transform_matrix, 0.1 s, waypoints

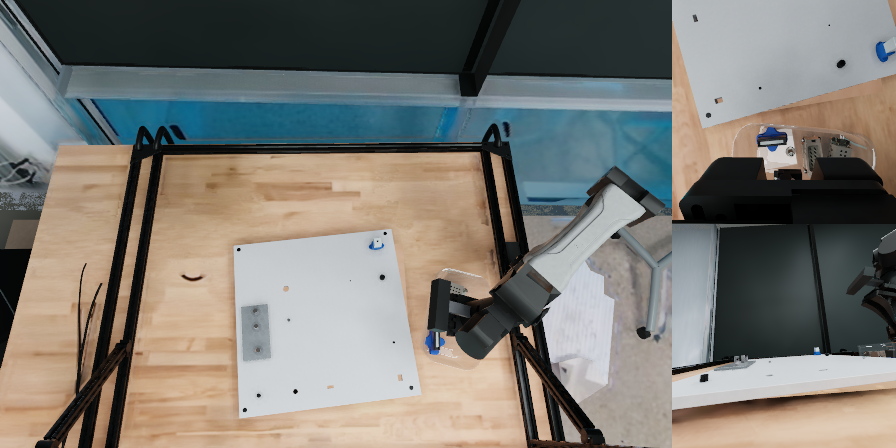R 168 124 105, 35 -8 -93, -17 -99 3, 11. Camera 446 308 1057, -2 -40 -92, -100 1 1
matrix: 0.923 -0.170 0.346 0.168 -0.150 -0.985 -0.084 0.124 0.355 0.026 -0.934 0.105; gripper: 0.011

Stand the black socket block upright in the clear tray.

matrix: 0.917 -0.195 0.349 0.157 -0.172 -0.980 -0.096 0.117 0.361 0.028 -0.932 0.072; gripper: 0.000
